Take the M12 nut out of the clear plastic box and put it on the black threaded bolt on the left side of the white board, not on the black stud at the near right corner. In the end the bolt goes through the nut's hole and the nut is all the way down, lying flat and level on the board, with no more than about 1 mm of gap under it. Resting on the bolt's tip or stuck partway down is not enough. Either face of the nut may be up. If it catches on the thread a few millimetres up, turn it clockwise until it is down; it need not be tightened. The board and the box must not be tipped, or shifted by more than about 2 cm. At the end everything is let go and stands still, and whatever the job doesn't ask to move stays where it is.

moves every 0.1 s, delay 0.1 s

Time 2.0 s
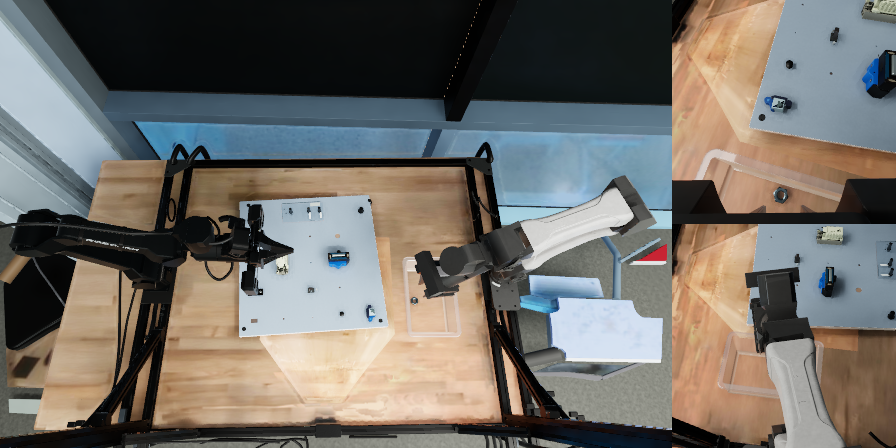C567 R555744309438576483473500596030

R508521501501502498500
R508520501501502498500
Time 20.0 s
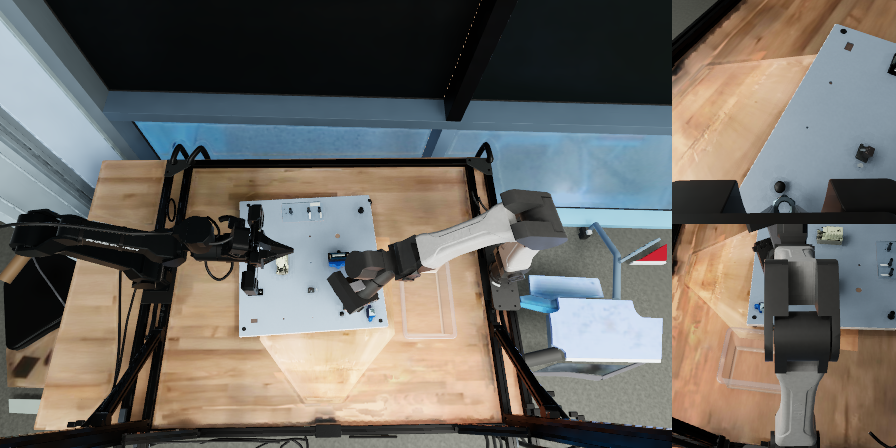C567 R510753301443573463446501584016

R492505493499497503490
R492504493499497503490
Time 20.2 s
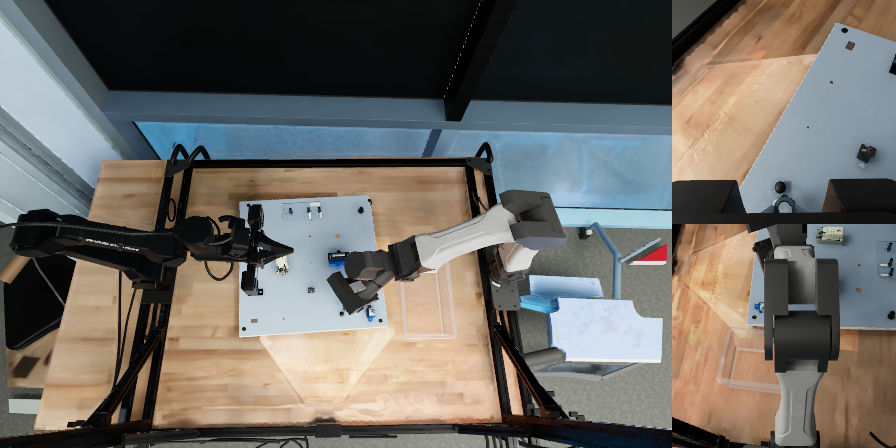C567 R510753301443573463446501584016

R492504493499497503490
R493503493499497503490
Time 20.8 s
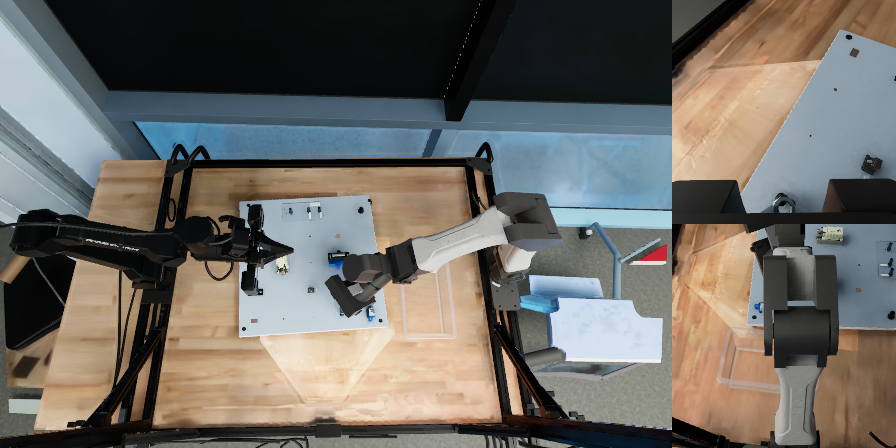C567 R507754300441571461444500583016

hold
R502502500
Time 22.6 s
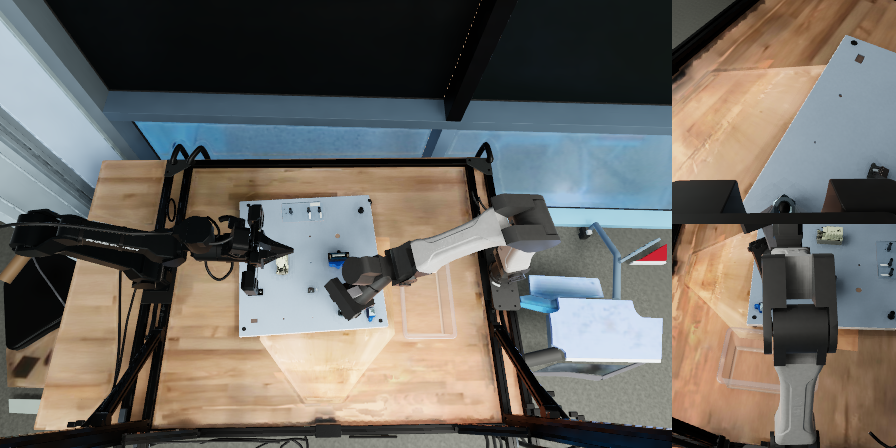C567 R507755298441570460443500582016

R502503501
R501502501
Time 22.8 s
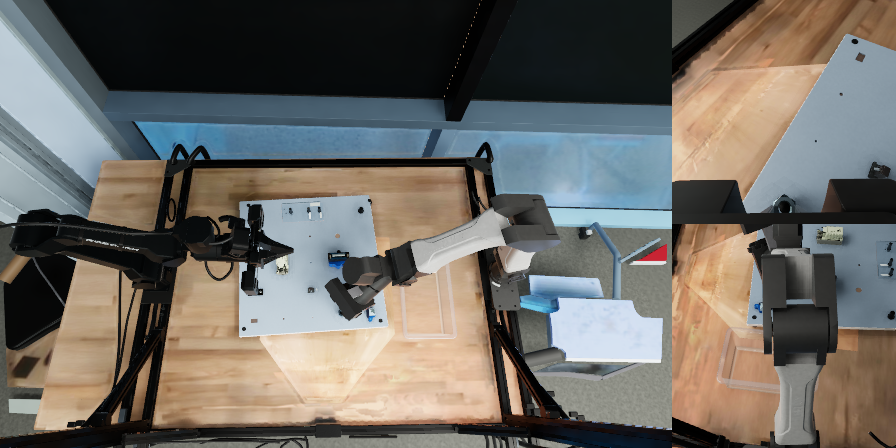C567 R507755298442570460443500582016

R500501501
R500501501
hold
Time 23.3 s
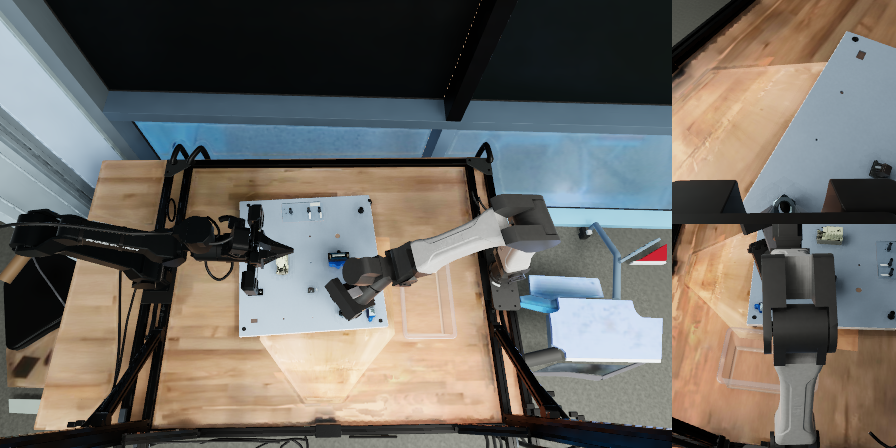C567 R507756298442571460443500582016

R500501500
R501502500
R501503500500500499490
R501504501
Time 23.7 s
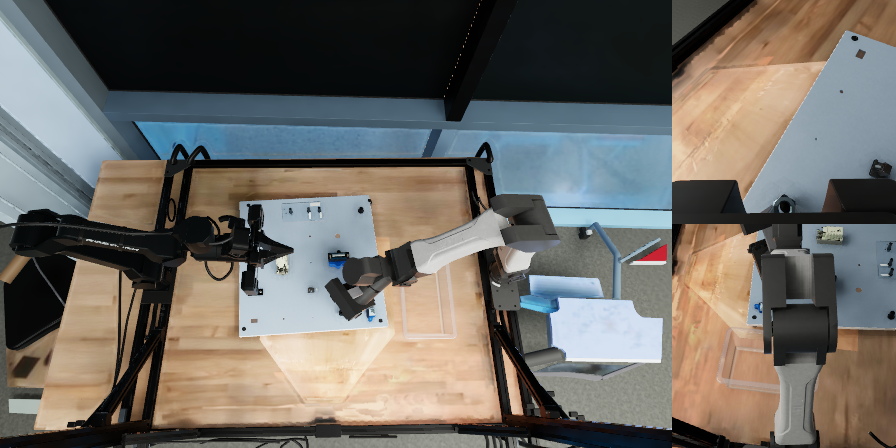C567 R507756298442571460444500583016

R500504500
R500503500500500499490
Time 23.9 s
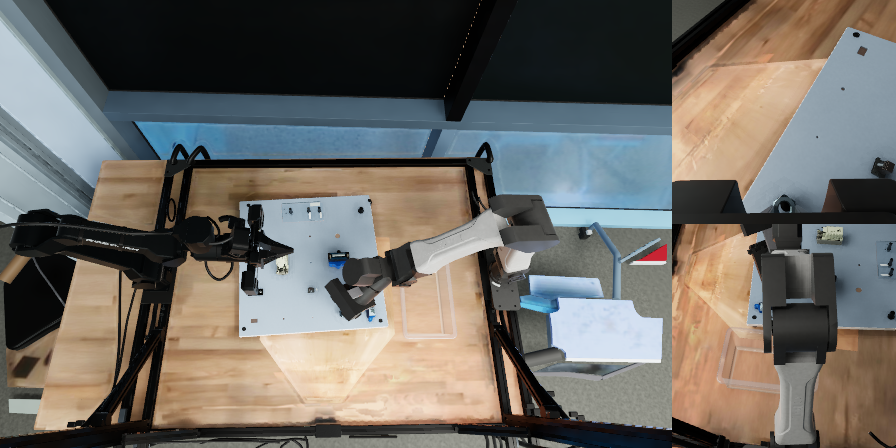C567 R507757298442571460444500583016

R501504501
R502504501500500498490
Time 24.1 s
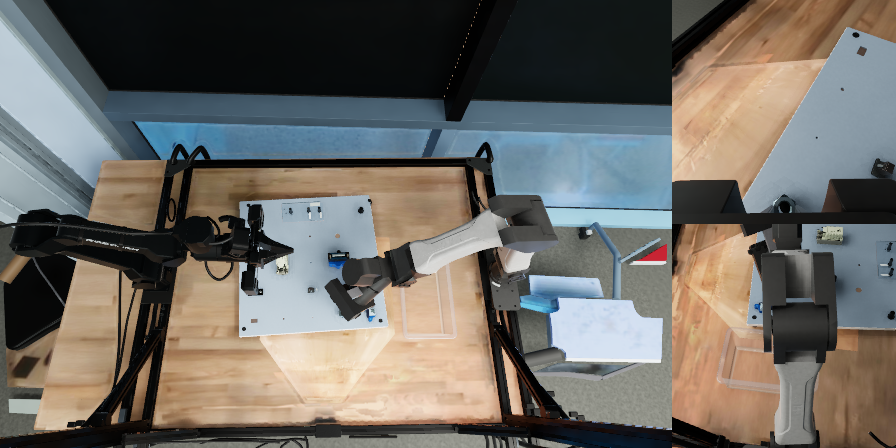C567 R507757298442571460444500583016

R502505501
R503506501501500497490
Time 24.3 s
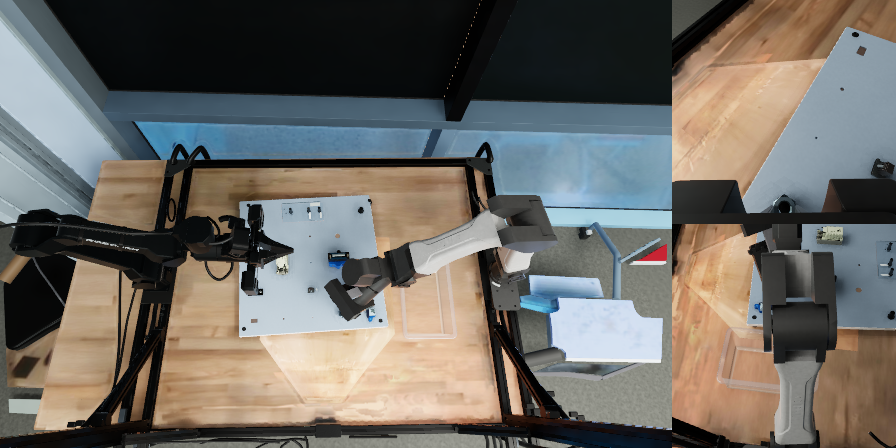C567 R507757298442571460444500583016

R503507501501500497490
R503507501501499496490
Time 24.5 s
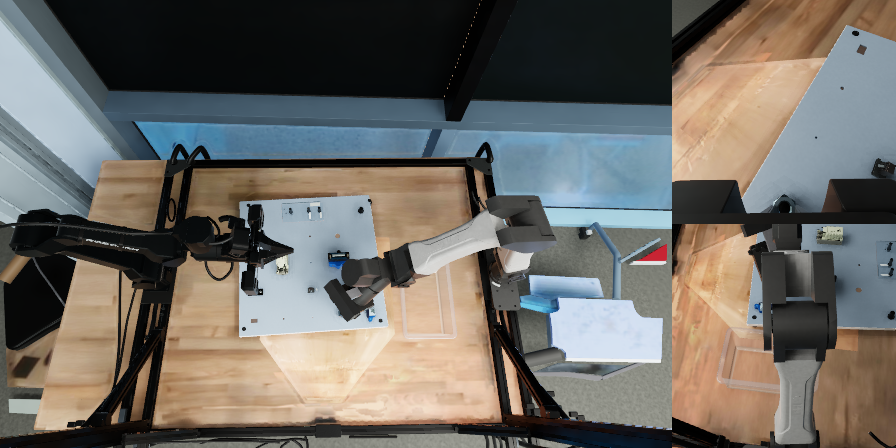C567 R507758298442571461444500583016

R503506500500499496490
R503506500500499496490
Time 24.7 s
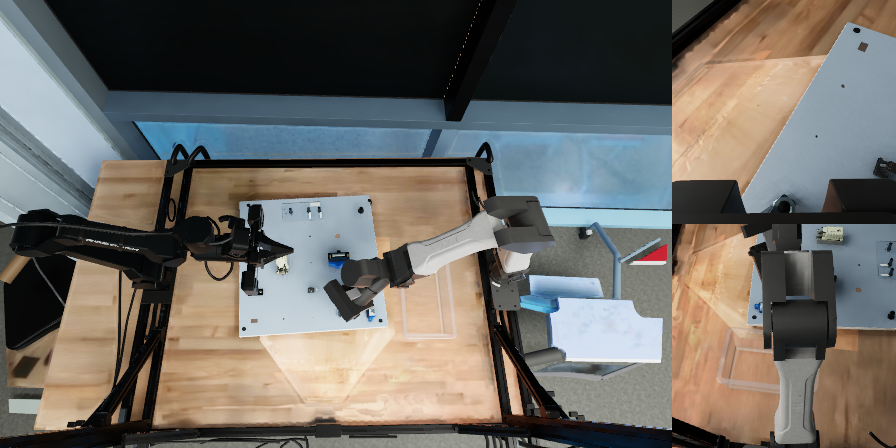C567 R507759298442572461444500583016

R503505500500499496490
R503505500500499496490
R503505500500499496490
R503505500500499496490
R503505500500499496490
R503505500500499497490
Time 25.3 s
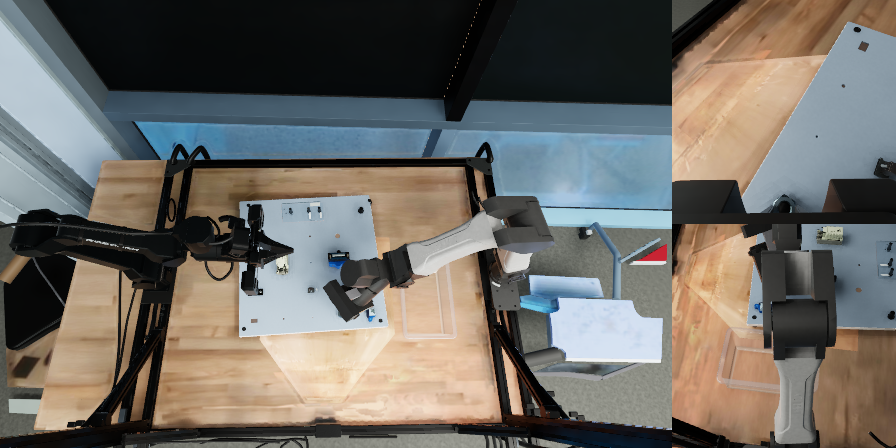C567 R507759298442572461444500583016

R503505500500499497490
R503505500
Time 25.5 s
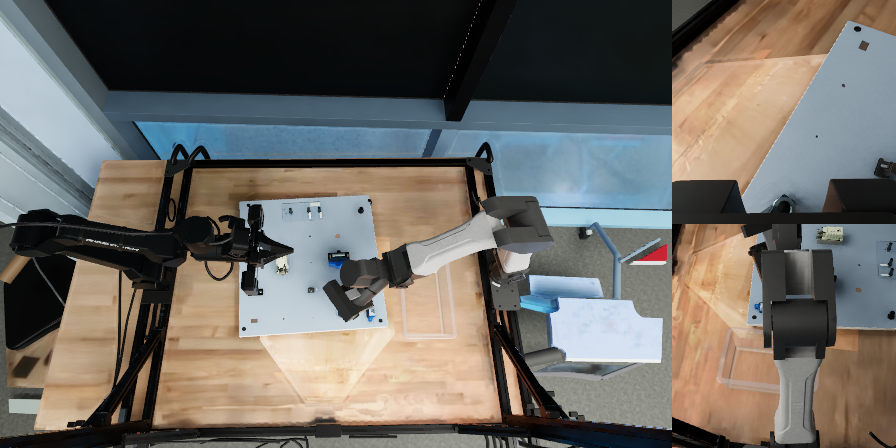C567 R507759298443572461444501583016

R503505500
R503504500
R503505500
R503504500
R503505500
R502505500500503497490
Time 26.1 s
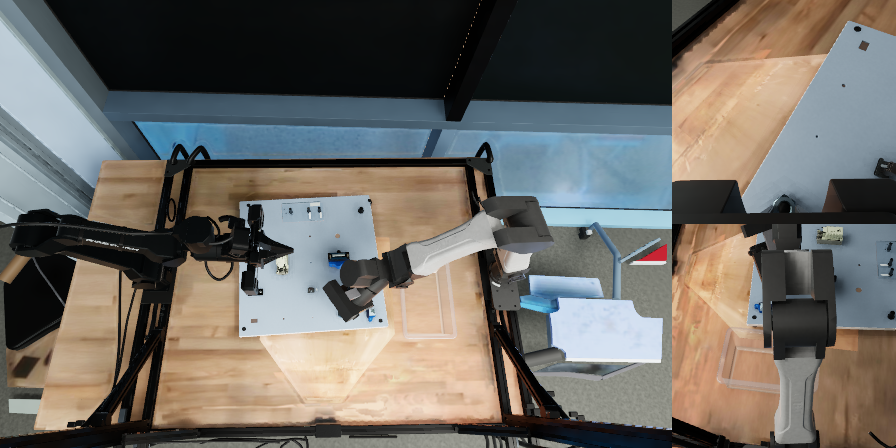C567 R507759298443572461444501583016

R501505499500507497490
R500505499500513497490
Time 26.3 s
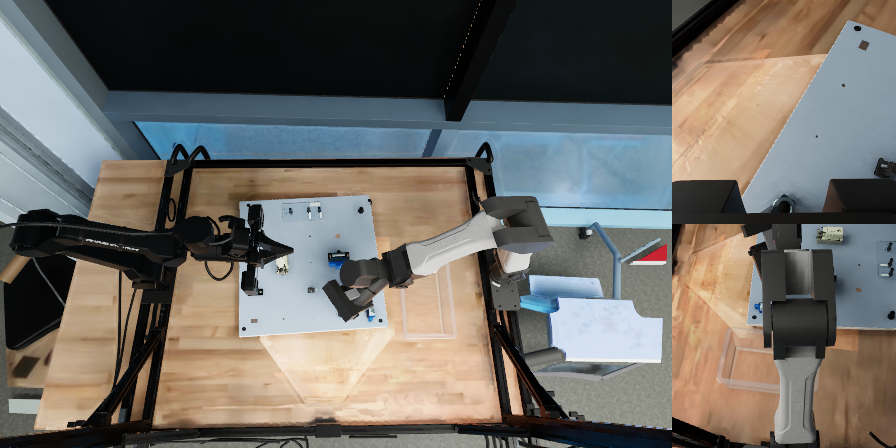C567 R507759298443572461445501583016

R501505499500517498490
R501505499501521499490
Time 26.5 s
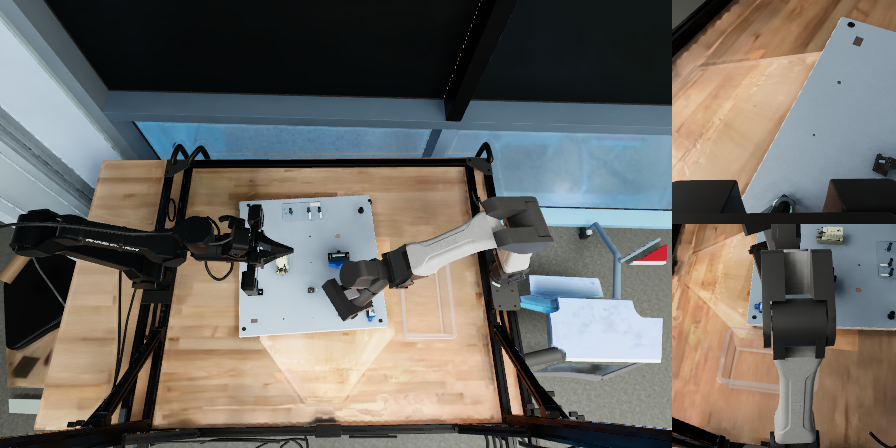C567 R506759298441573465451503587016

R502505499501523499490
R503505500501524500490
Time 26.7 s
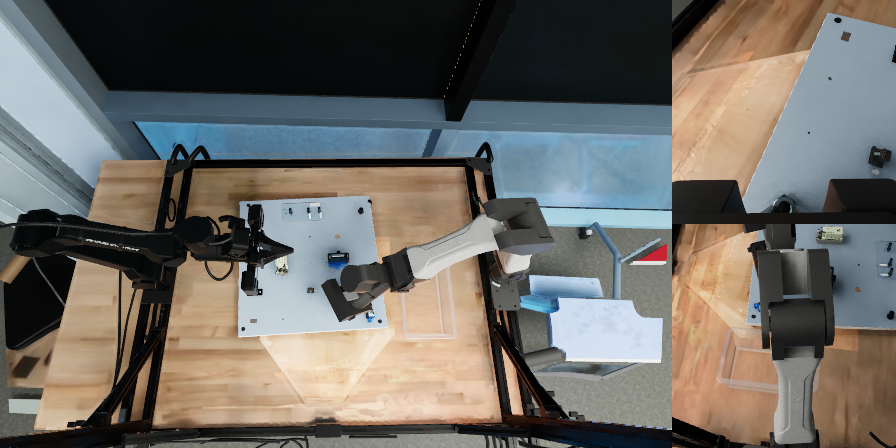C567 R506759298439573470457502590016

R503505502500524500490
R504505503499525500490
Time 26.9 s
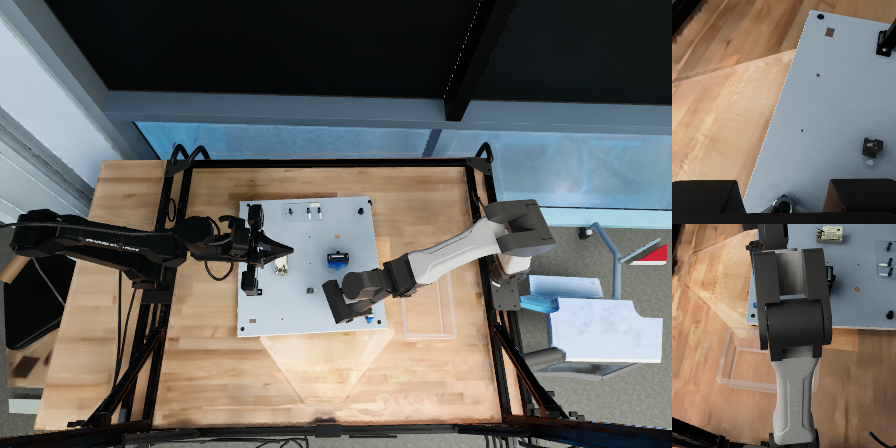C567 R506759298436574477467501595016

R504505503499525500490
R505505502499525500490
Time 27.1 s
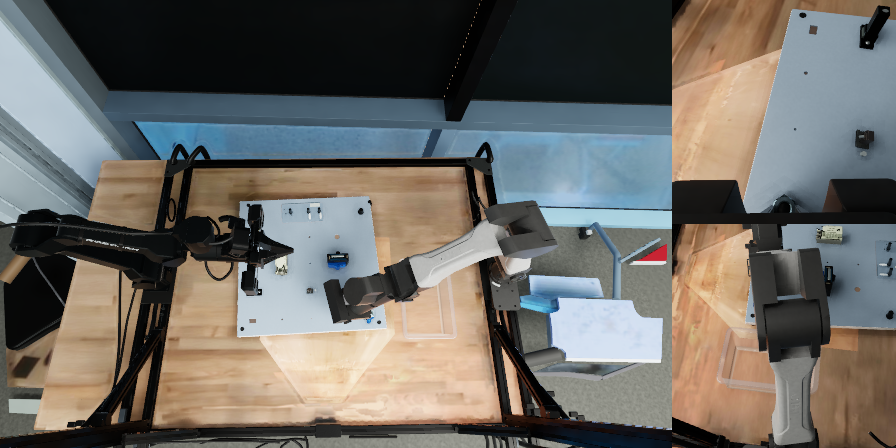C567 R506759298434574487481500598016

R505506502499525500490
R505505502499525500490
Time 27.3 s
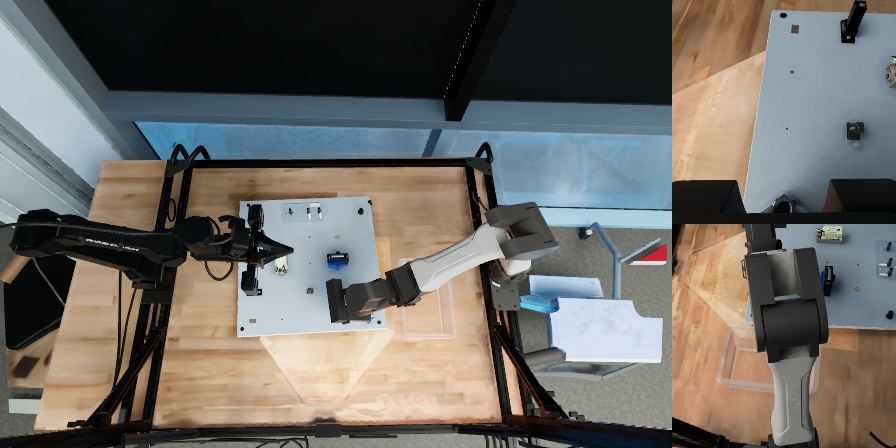C567 R505759298432573493489500599016

R504505502499524499490
R504505502499524499490
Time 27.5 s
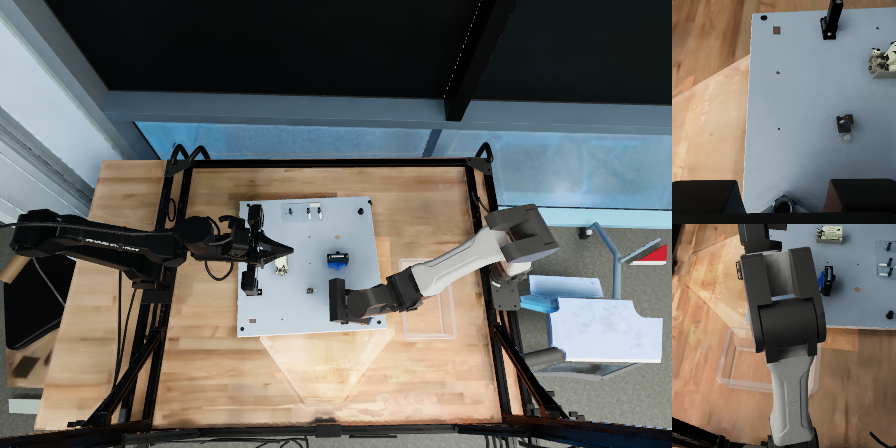C567 R505759298431572502504500600016

R504504502499524498490
R504504502498524498490
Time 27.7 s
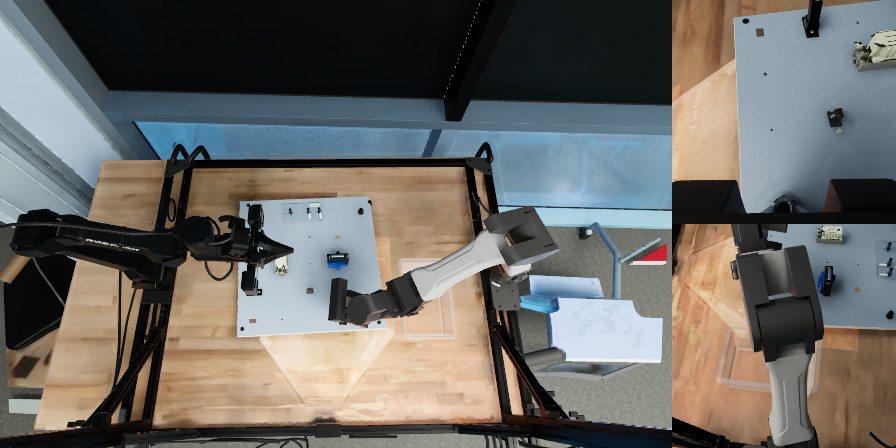C567 R505759298431572510515500599016

R504504502498524498490
R504504502498524498490
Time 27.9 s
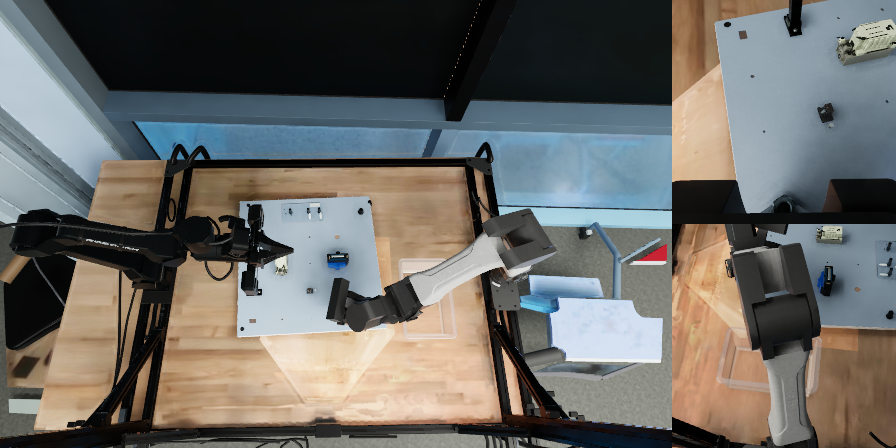C567 R505759298432572516523500597016

R504504502498524498490
R504503502498522498490
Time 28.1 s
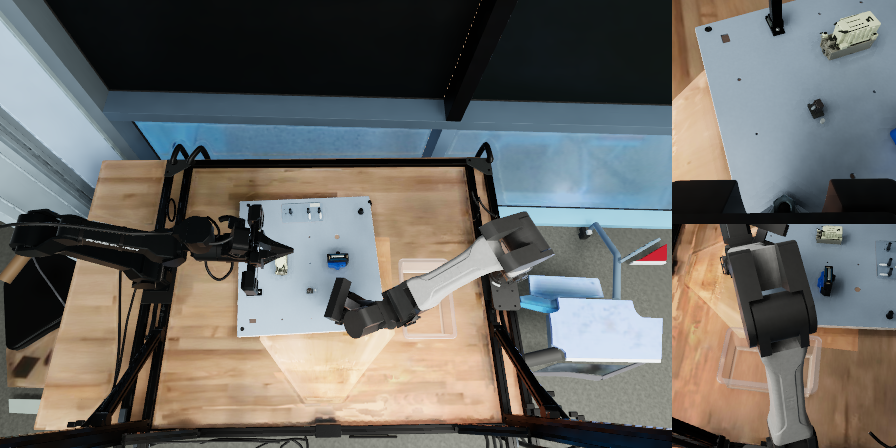C567 R505759298435572523533500594016

R505503502498519499490
R505503502498513499490
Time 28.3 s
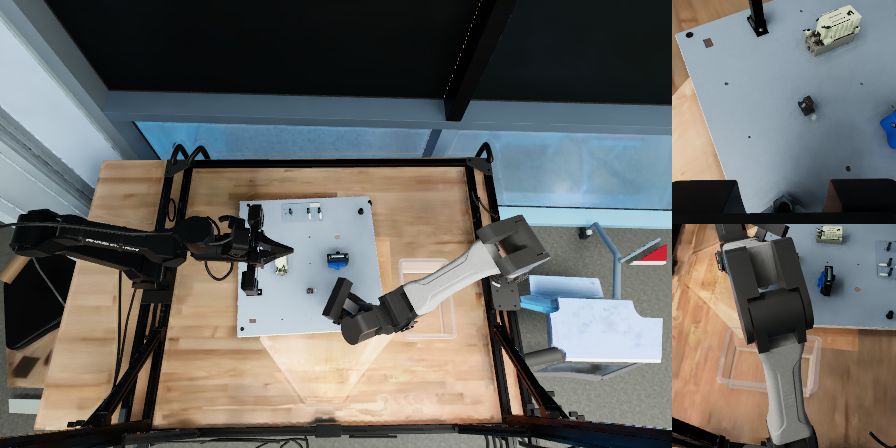C567 R505760298438572530543500590016

R504502502499508499490
R504502502499504498490
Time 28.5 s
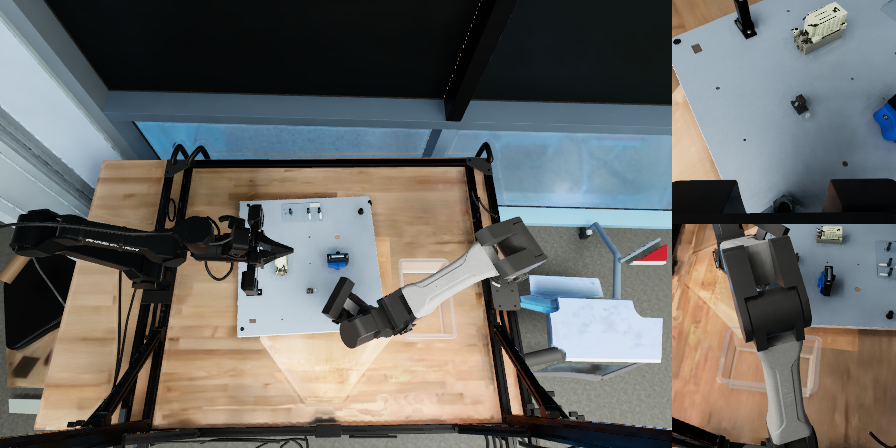C567 R505760298439572533549501587016

R504502502
R504502501
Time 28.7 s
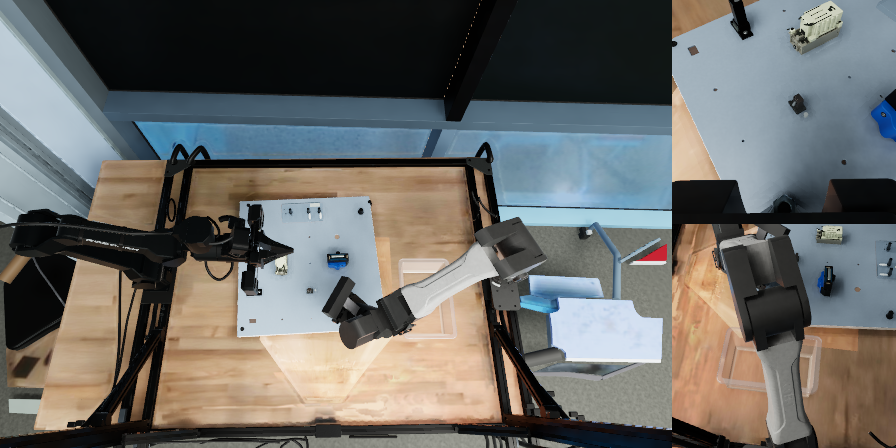C567 R505760298439572534550501587016

R504502501
R504502501
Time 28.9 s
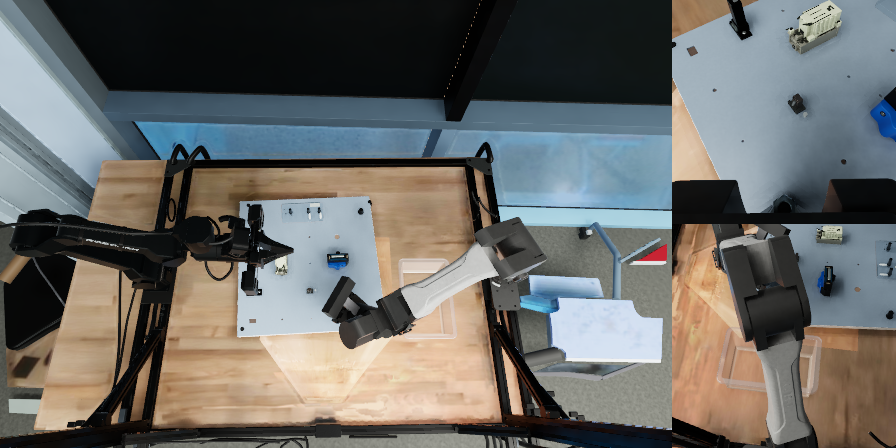C567 R505760298440572534550501586016

R504502501
R504502501
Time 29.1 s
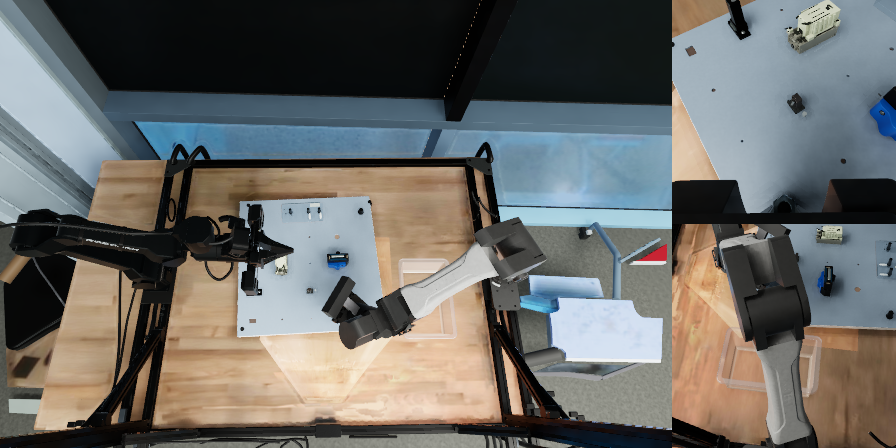C567 R505760298440572534551502586016

R504502501
R504502501
R504502501
R504502501
R503501501501500499530
R502500500501500499530
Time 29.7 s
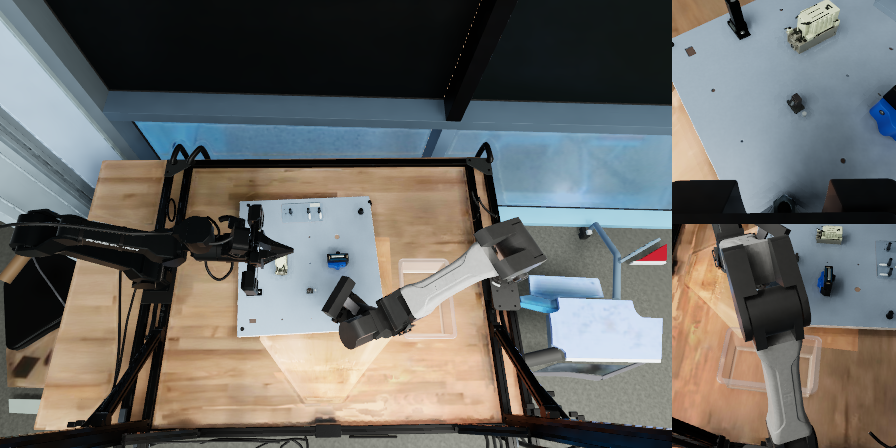C567 R505760298440572534551501586017

R502498500501500499527
R499494500500500500506
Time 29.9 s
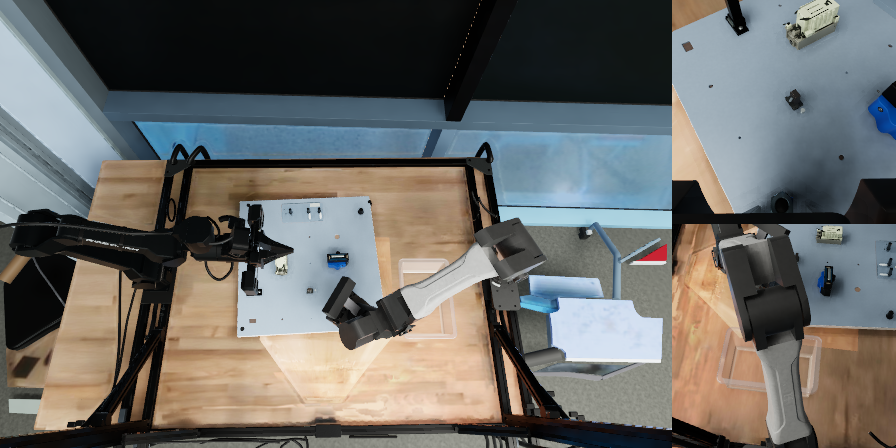C567 R506760298441573534551500586042

R498482500
R498471500
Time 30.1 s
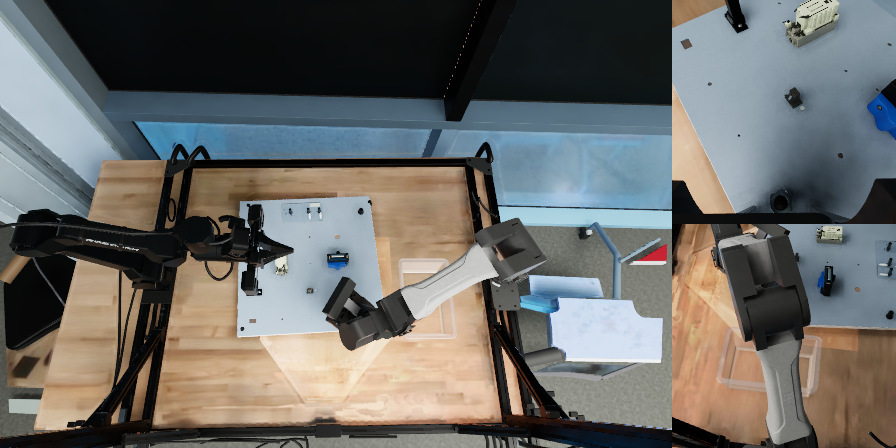C567 R507760298442574535551499586046

R502457496
R503442491498500506500
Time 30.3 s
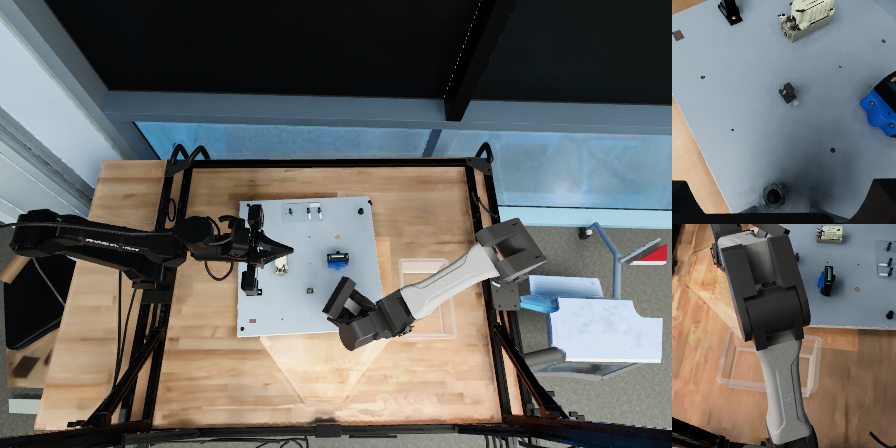C567 R510760299448577537551493586045

R501433486497500509500
R499427483495500513500
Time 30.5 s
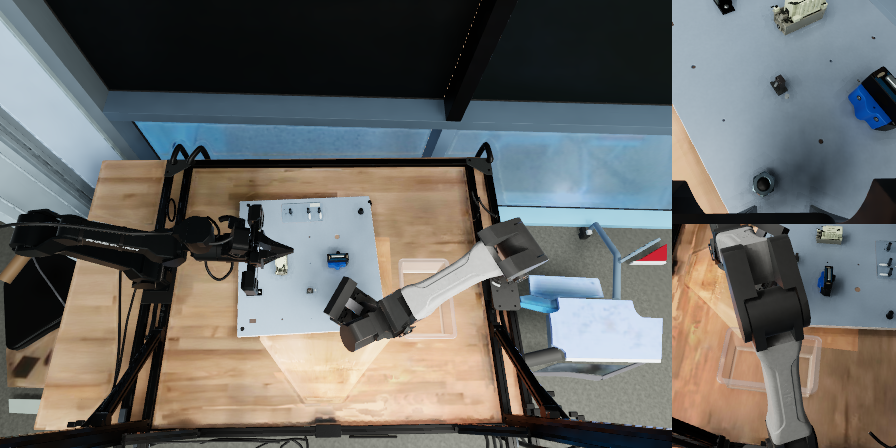C567 R513757299450578538550490586045

R493439487495501514500
R490454493495502513500
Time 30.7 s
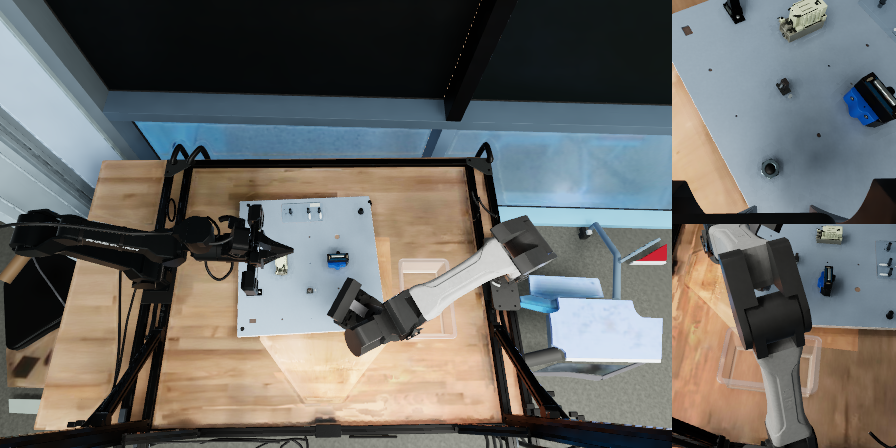C567 R514750296449578536549492587045

R488467497496502512500
R486470497497502512500
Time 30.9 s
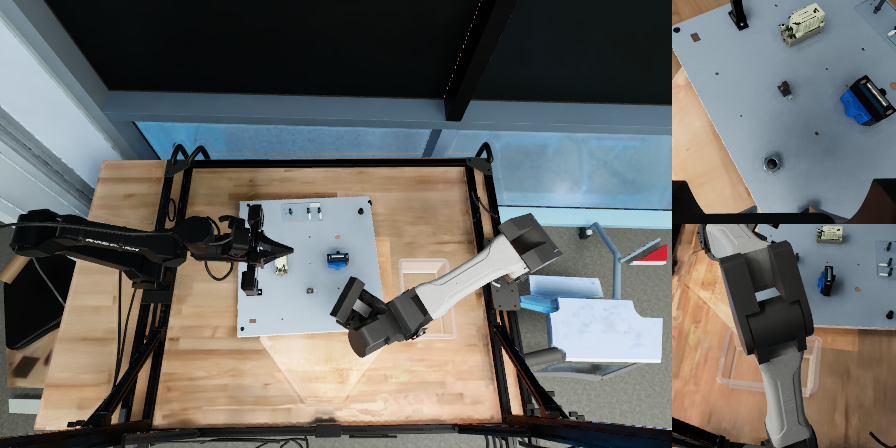C567 R516748296449578536549492587045

R483470496496502513500
R482469495496502514500
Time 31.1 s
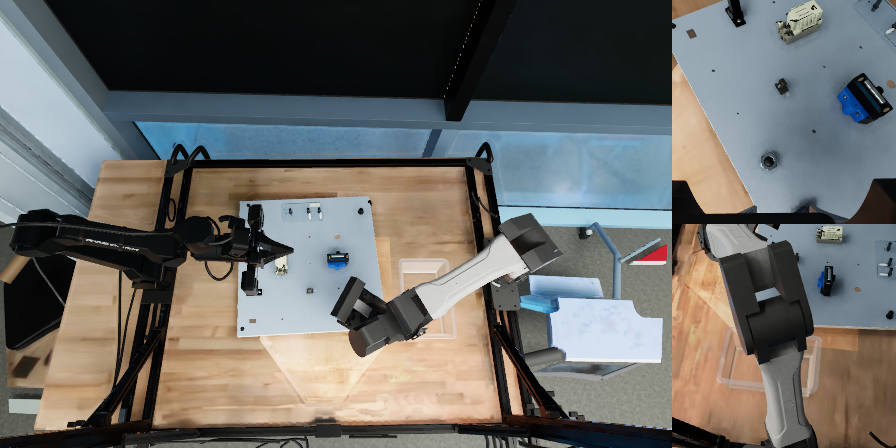C567 R516748296450578536549491587045

R482470495496501513500
R483474495496501512500
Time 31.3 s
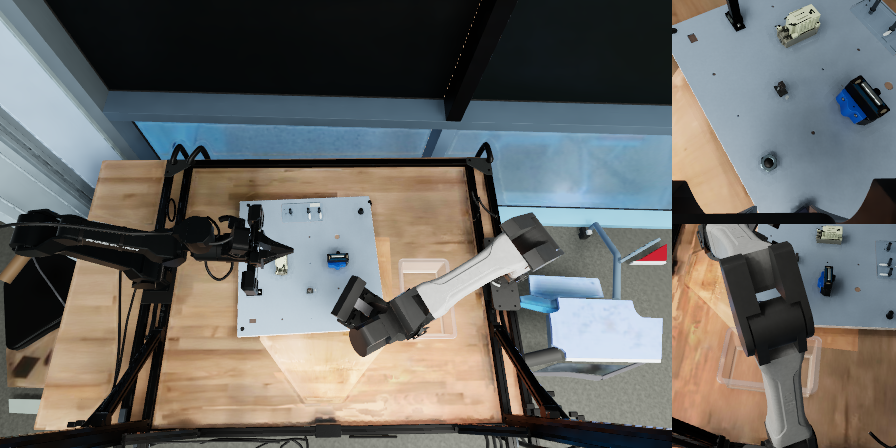C567 R515745296447577536550494586045

R486483494497501509500
R490494496498500505500
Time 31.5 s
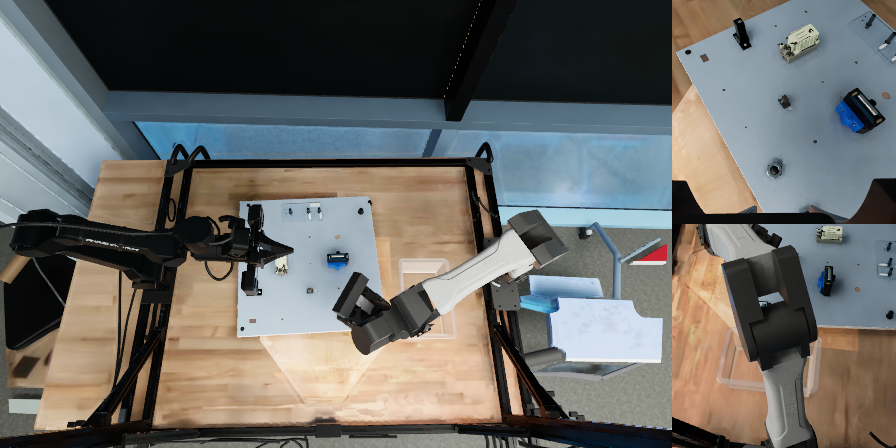C567 R512740295442574535551499586045

R496502498
R499504499
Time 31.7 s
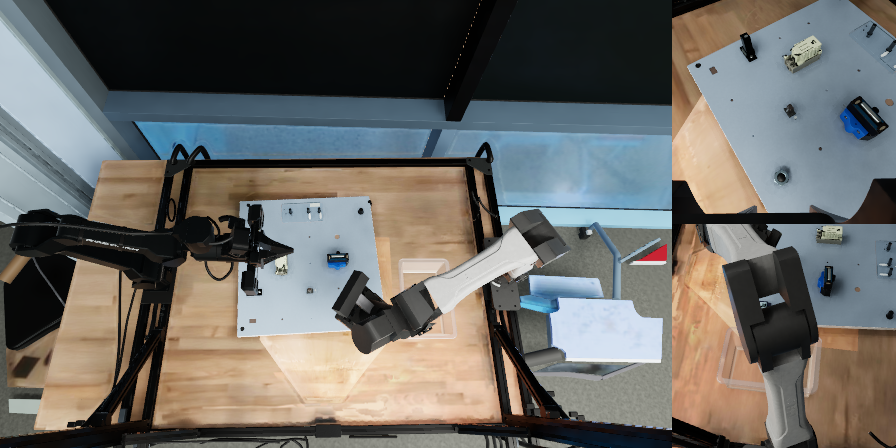C567 R511739295441573535551501586045

R501505499
R502506500
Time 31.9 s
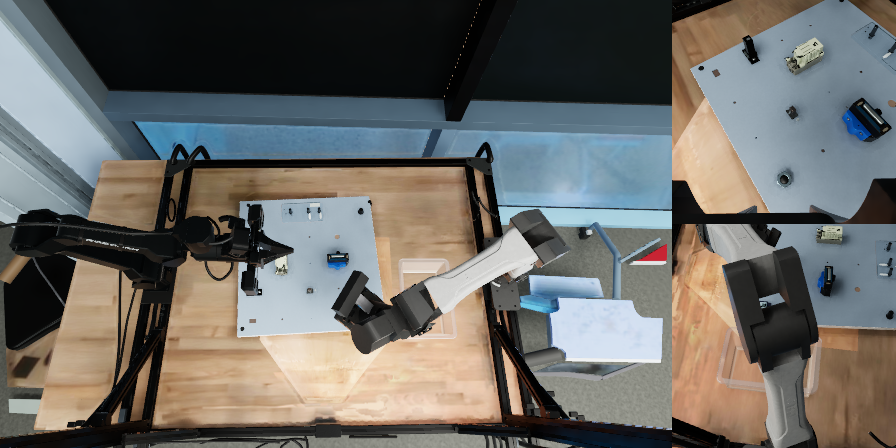C567 R511739295440573534551501586045

R502506500
R502506501
R503506500
R502505500
R502505500
R502505500
R502505500
R502505500
R502505500
R502505500
R502505500
R502504500
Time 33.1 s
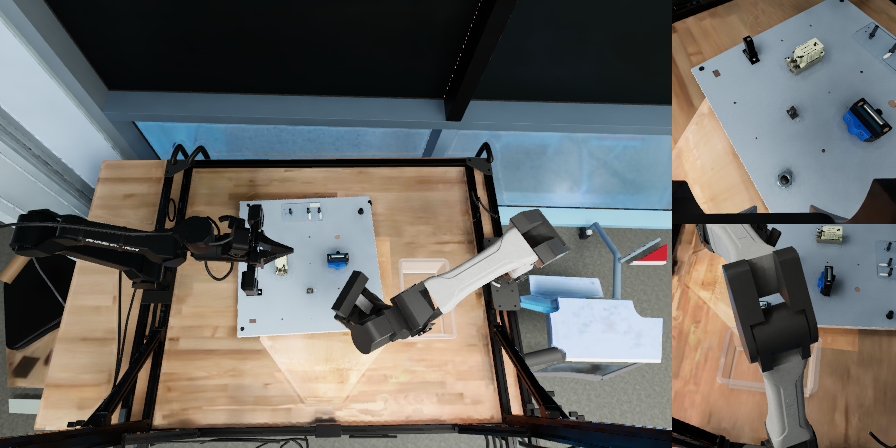C567 R511739295440573534551501586045

R502503500
R502502500
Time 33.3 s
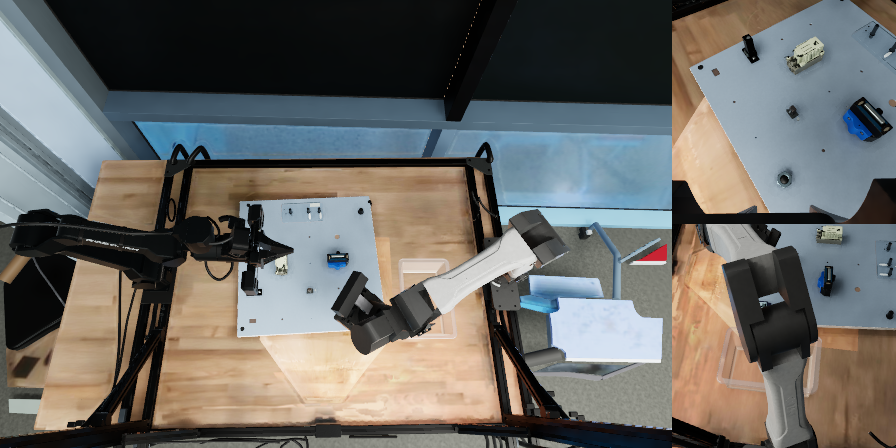C567 R511740295441573534551501586045

R502502501
R502501501
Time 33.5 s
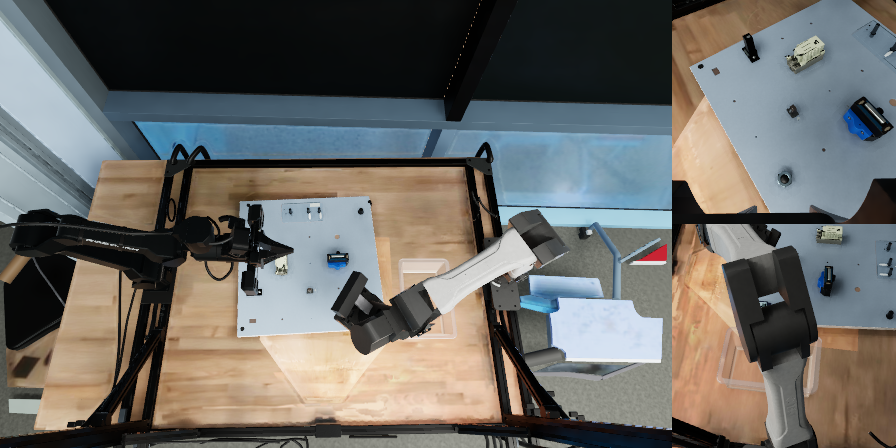C567 R511740295441573534551501586045

done
